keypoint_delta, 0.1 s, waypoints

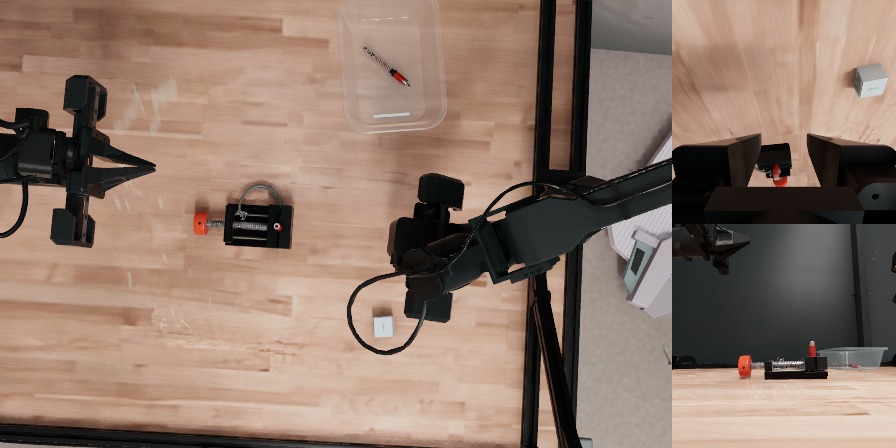R 90 960 37, -52 85 1, -13 -7 -99, 41. Camera 1054, 0 100 8, 100 0 0

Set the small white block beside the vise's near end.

R499506473498499503498498494
